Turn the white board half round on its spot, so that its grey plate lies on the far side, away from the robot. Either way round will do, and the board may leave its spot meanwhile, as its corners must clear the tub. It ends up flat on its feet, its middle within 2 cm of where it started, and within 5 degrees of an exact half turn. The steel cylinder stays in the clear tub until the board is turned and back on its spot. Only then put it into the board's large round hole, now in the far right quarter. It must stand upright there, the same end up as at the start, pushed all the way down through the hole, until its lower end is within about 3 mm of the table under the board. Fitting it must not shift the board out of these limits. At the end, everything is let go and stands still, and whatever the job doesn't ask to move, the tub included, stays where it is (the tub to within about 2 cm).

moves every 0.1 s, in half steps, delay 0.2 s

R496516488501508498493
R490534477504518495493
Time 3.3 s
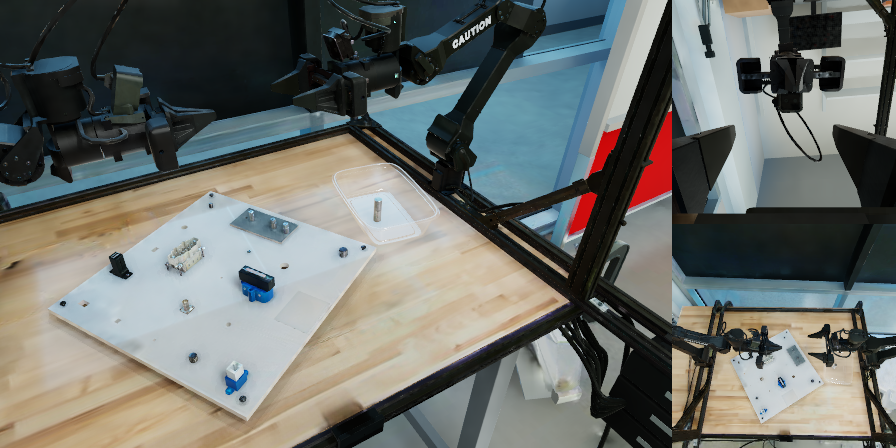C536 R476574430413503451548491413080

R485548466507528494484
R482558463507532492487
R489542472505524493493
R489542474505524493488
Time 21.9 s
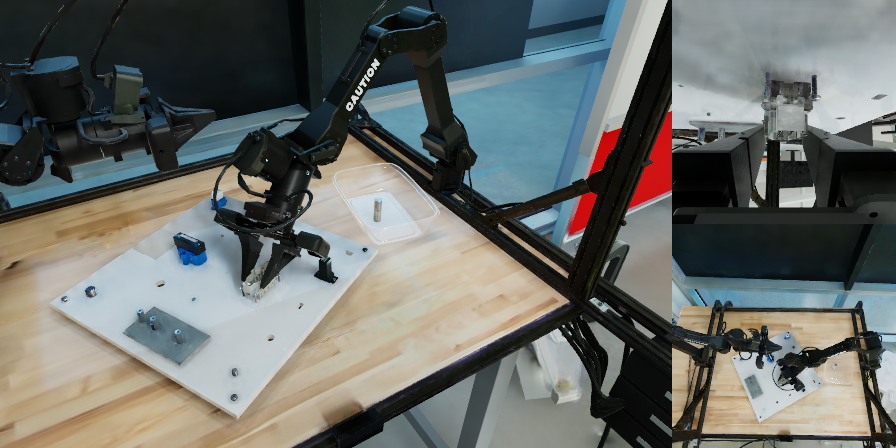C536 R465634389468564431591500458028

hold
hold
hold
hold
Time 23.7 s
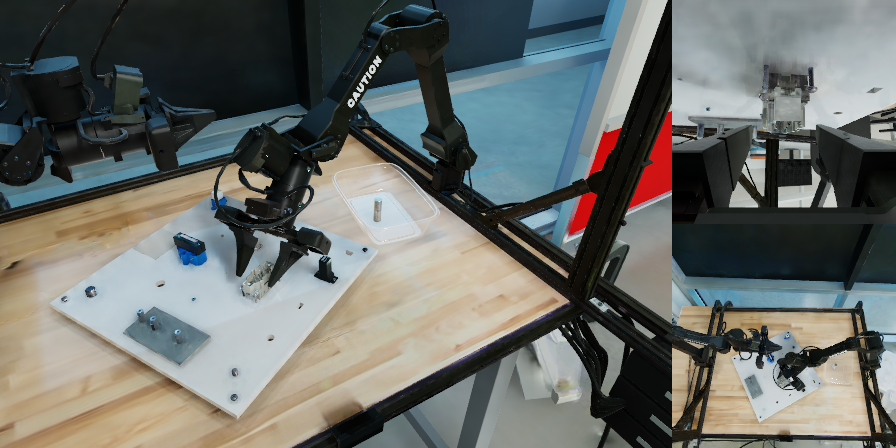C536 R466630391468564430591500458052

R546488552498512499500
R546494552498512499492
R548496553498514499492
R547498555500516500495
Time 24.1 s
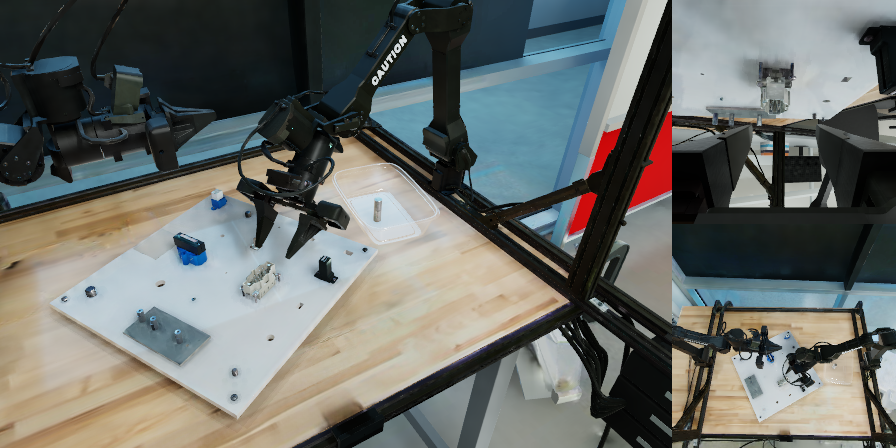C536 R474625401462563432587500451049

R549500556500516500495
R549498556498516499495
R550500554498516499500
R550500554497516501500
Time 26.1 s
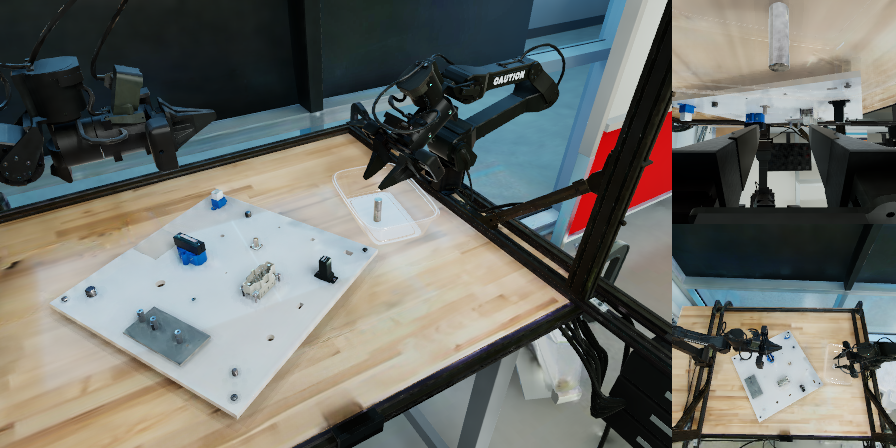C536 R515624446434558452558499418040

R508506507
R508506507
R507506509500502500500
R509506510
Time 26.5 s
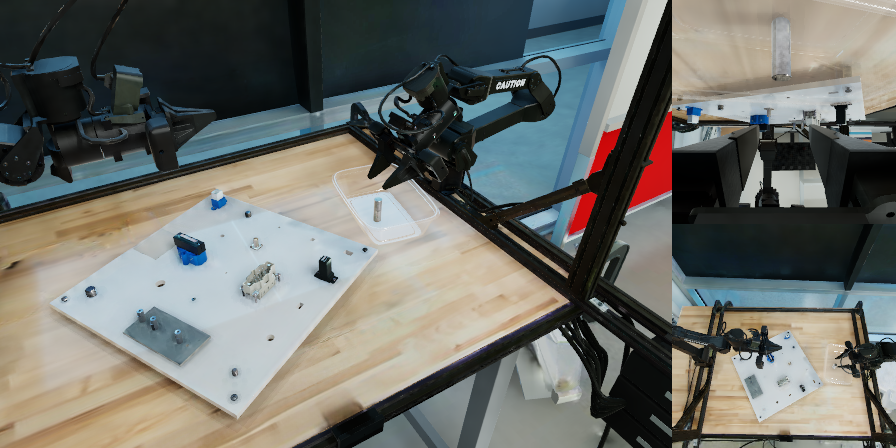C536 R517624448432557454556499417040

R507504505
R501502503
hold
hold
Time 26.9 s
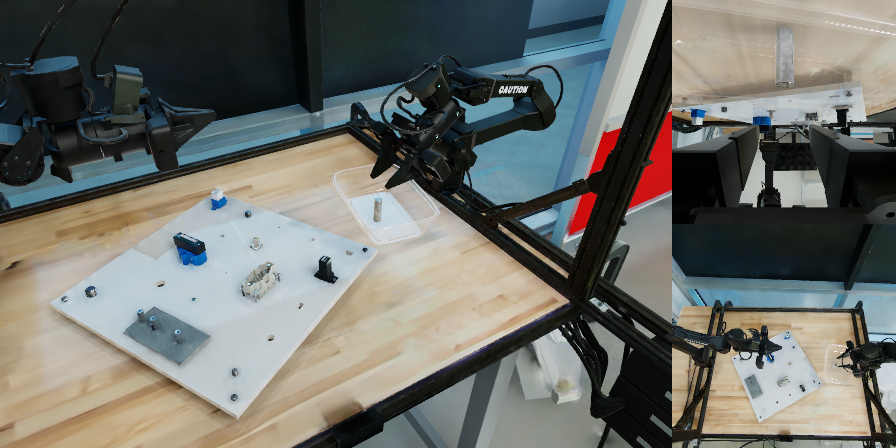C536 R518625449432557454556500417040

hold
hold
R500502500501508498500
R500502500498516499500
R497500501498528499500
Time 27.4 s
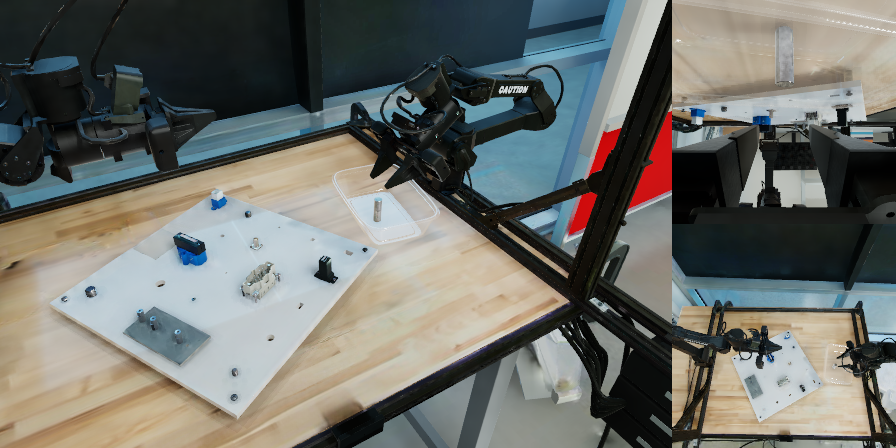C536 R518625449433558454556500417040

R496500500500532500500
R495496502499536502500
R495496502499536502500
R496496499498534499500
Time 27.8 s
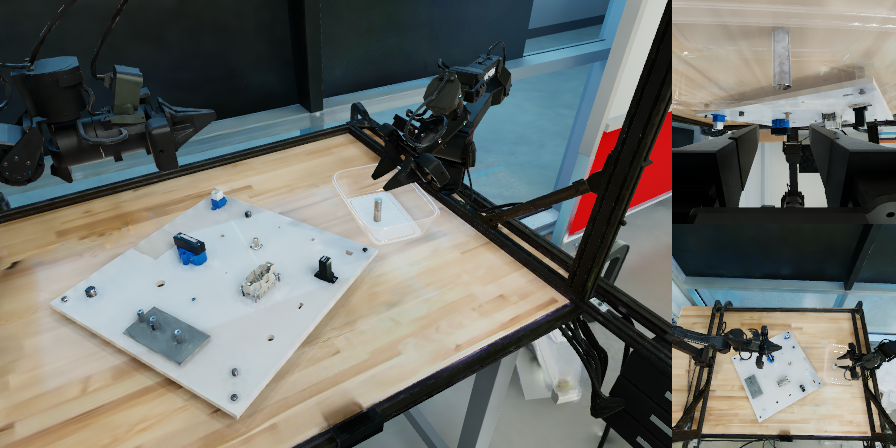C536 R517626449425558469537498407040

R496496500498534499500
R497502501500534500500
R499506502502534501500
R499510502500534500500
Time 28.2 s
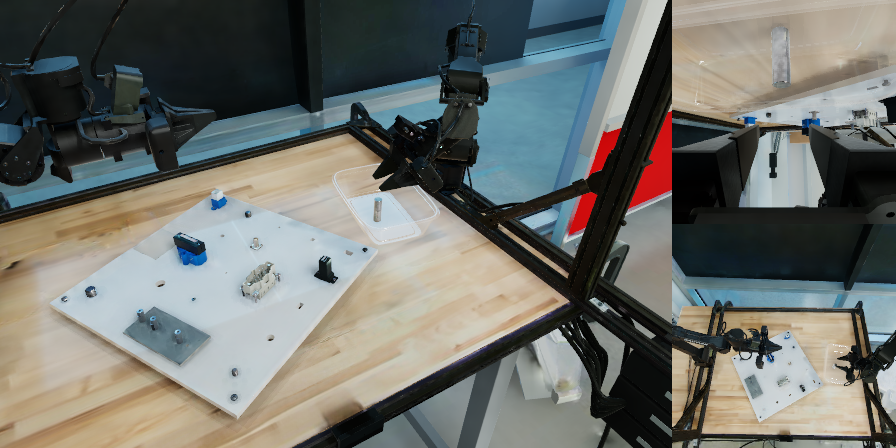C536 R516626449420559490511498401040

R499512502500534500500
R499520502500532500500
R500524500497532501500
R501536503500520500500
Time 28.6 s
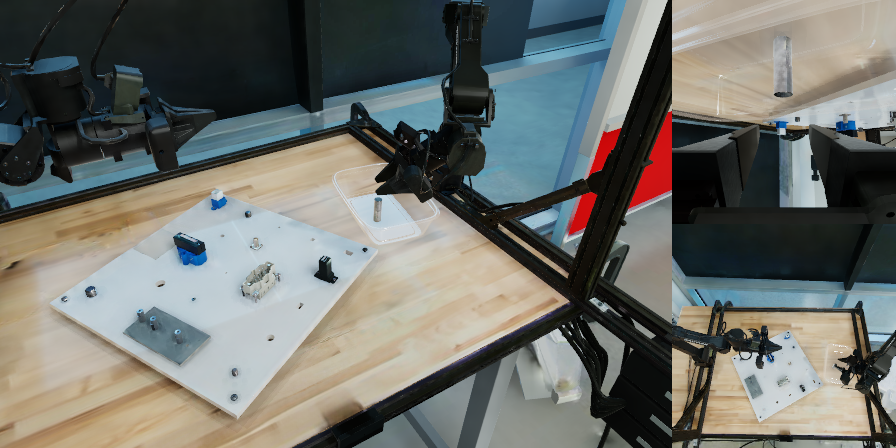C536 R516629450421560508490499401040

R500546500499506502500
R500534500
R499516497
R499506502503500499460
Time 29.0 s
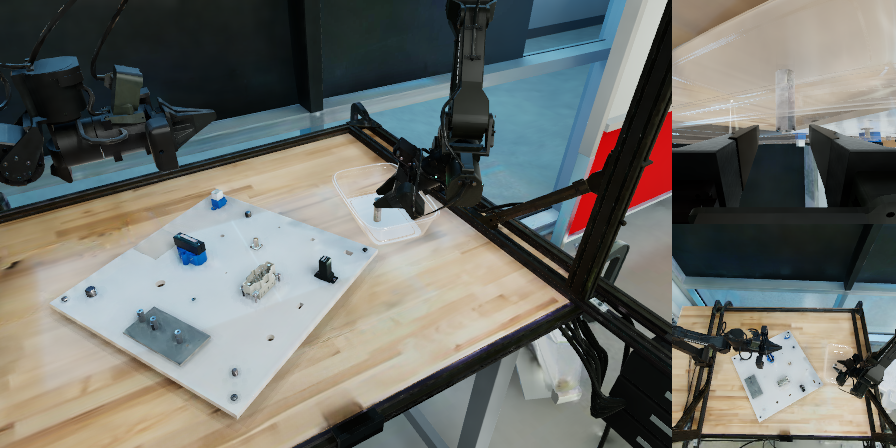C536 R516637450421560514481498402040

R500502500500500500460
R500500500500500500474
R499500502502500501486
R500500500500500500486
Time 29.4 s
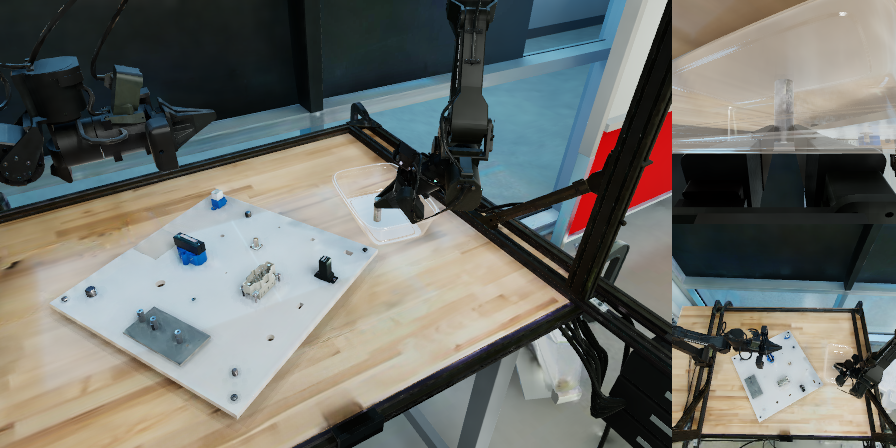C536 R516637450421560514482499402015

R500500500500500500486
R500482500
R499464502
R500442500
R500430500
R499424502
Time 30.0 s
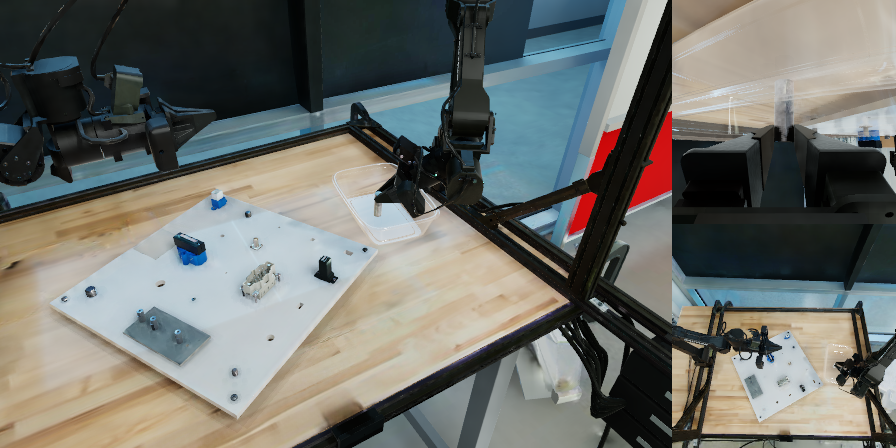C536 R516631450421560514481499402015

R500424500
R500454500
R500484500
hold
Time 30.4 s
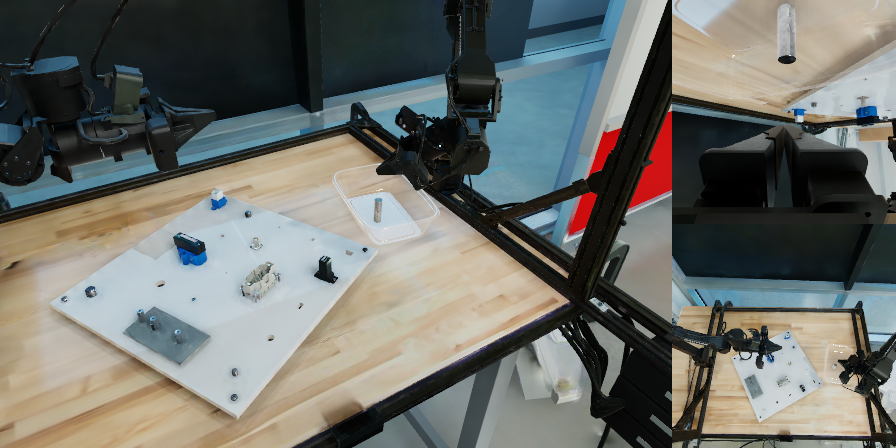C536 R516618450421560514482499402000

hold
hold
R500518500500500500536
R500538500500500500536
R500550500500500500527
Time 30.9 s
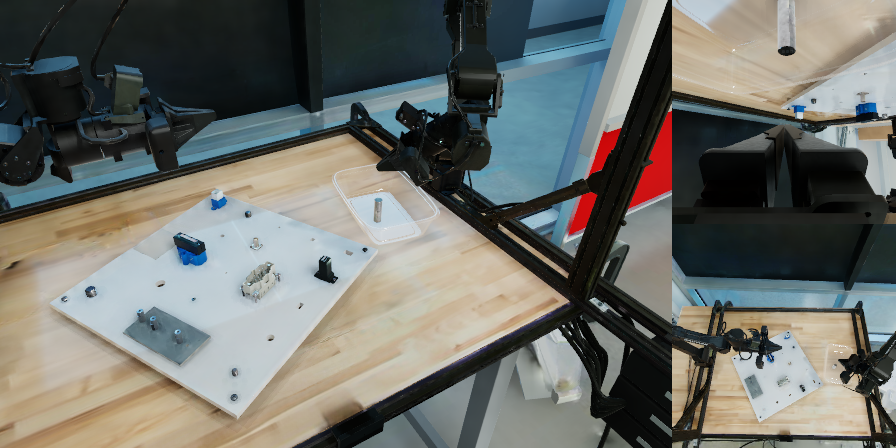C536 R516619450421560514482499402009

R501548498500500500507
R501544498
R500540500
R499530502
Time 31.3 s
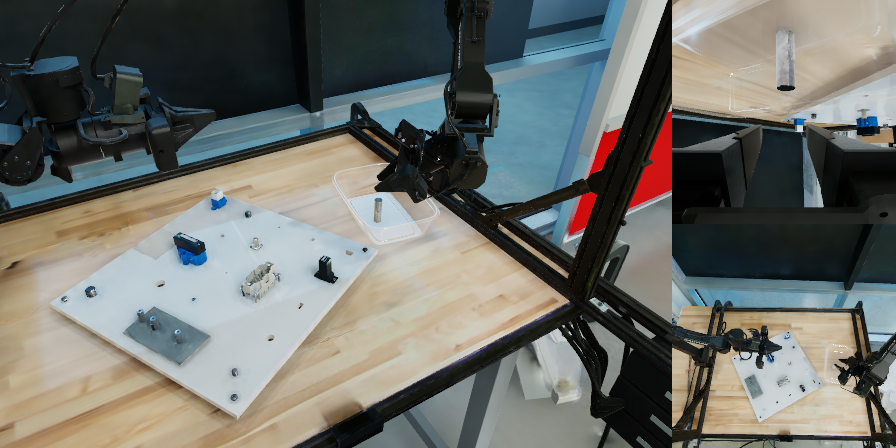C536 R516629450421560514481499402036

R499524502
R499520502
R500518500
R500514500
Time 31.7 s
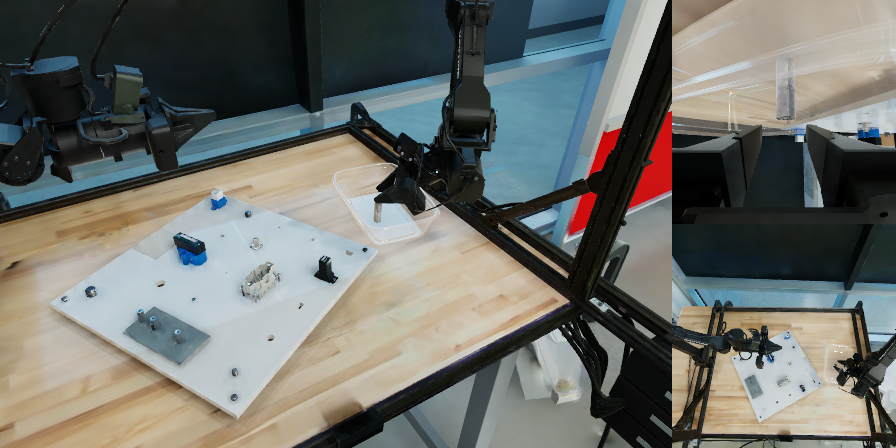C536 R516634450421560514481499402036

R500514500
R501512498
R499508502
R499508502
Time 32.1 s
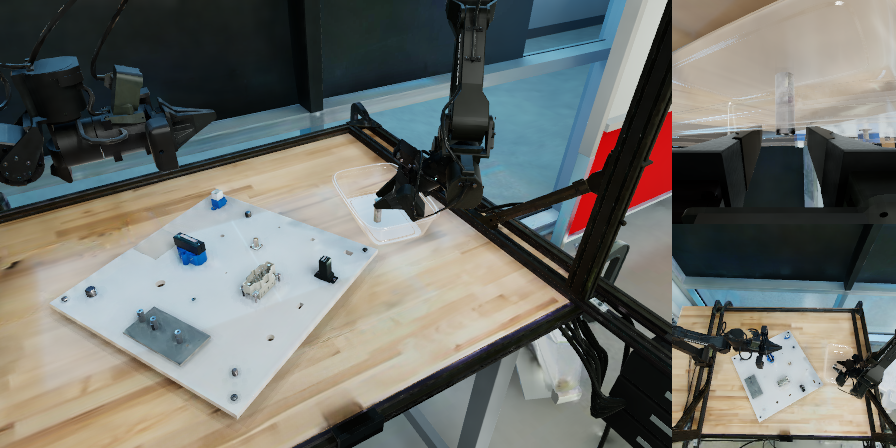C536 R516636450421560514481499402036

R500510500
R500506500500500500465
R501504503500500500465
R501502503500500500478
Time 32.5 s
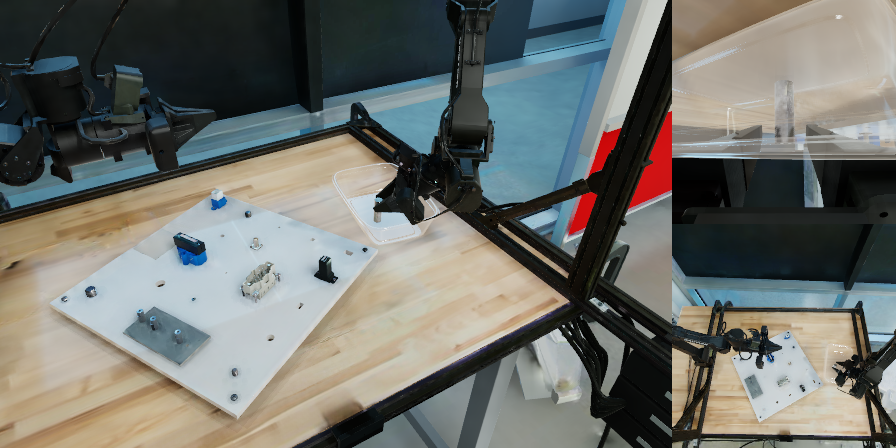C536 R516638450421560514481499402019

R499500502502500501486
R499502502503500499486
R500500500500500500486
hold
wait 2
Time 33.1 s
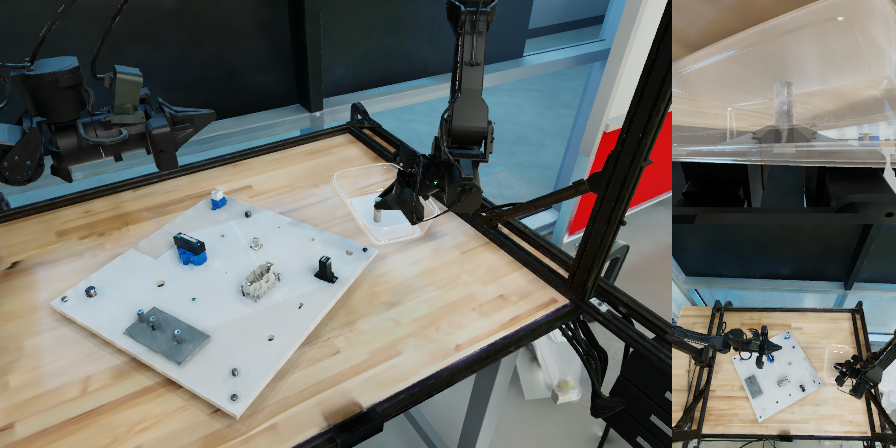C536 R516638450421559514481499402015

hold
R500482500
R501464503
R501442503
R500432500
